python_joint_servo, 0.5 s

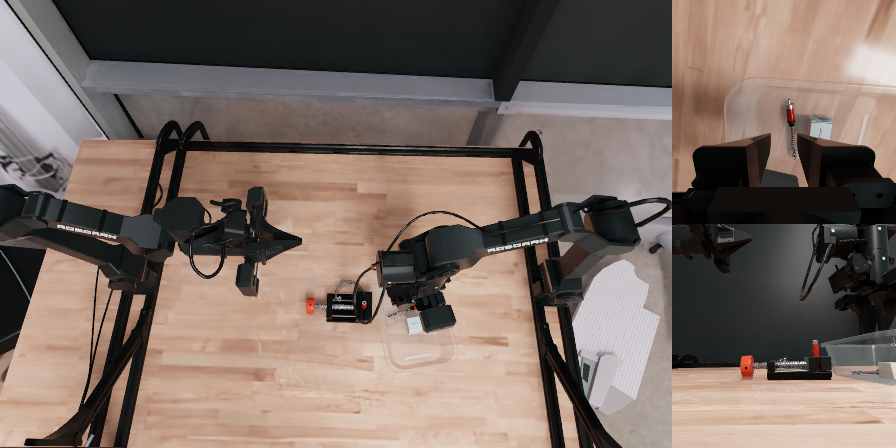R joints 5 97 68 -60 -1 -10, 297 30 79, 2 0 -100, -26 97 0, 25. Camera 460 326 1039, 2 -43 -90, -100 -3 0
arm.servo_j([0.094, 1.697, 1.193, -1.053, -0.012, -0.170])
arm.gripper.move(0.025)

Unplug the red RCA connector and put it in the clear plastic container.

arm.servo_j([0.079, 1.605, 1.376, -1.328, -0.013, -0.188])
arm.gripper.move(0.024)
